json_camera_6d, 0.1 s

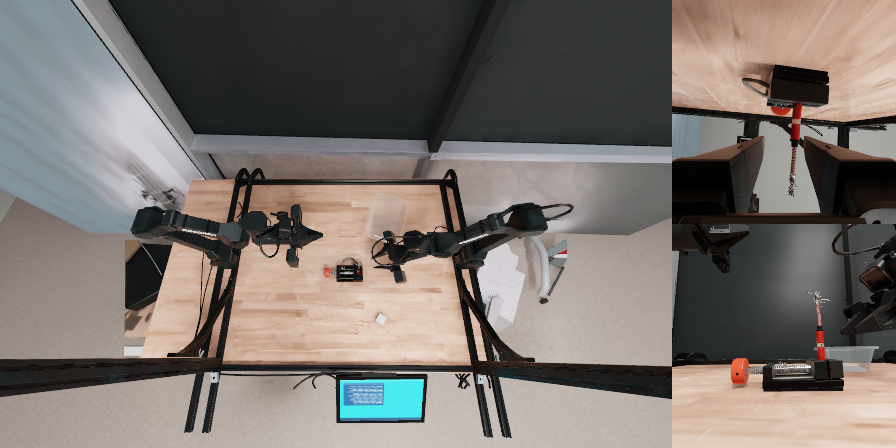R 144 139 998, -87 32 38, 17 91 -36, 31. Camera 1043, -1 -43 -90
{"arm": {"position": [0.144, 0.139, 0.998], "rotation": [0.468, 0.249, 0.848, 0.173, 0.915, -0.364], "gripper": 0.031}}

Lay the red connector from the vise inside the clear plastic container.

{"arm": {"position": [0.139, 0.146, 0.999], "rotation": [0.456, 0.284, 0.844, 0.154, 0.908, -0.389], "gripper": 0.032}}
